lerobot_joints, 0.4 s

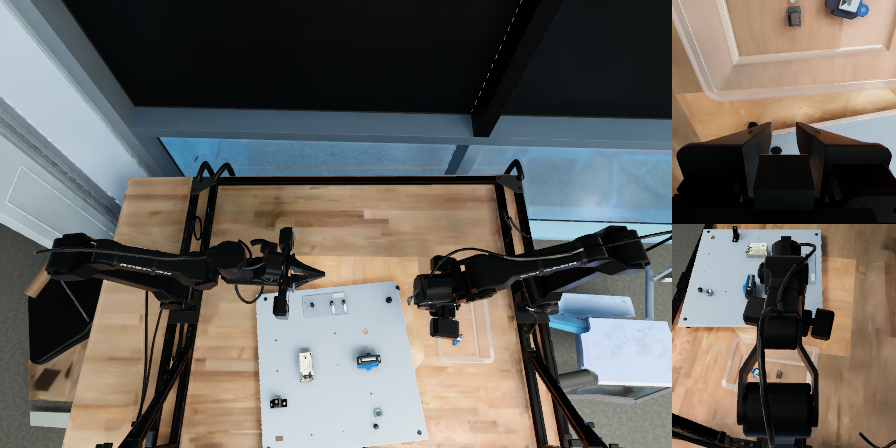R joints 8 81 55 -53 3 12, 269 29 98, 20 -2 -98, 9 100 0, 20. Camera 489 262 1089, 2 -41 -91, -100 -2 -1
{"j1.pos": 7.9, "j2.pos": 81.0, "j3.pos": 54.7, "j4.pos": -52.5, "j5.pos": 3.0, "j6.pos": 12.5, "grip.pos": 25}

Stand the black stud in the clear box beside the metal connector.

{"j1.pos": 3.8, "j2.pos": 96.7, "j3.pos": 70.7, "j4.pos": -56.8, "j5.pos": 1.9, "j6.pos": 11.8, "grip.pos": 25}
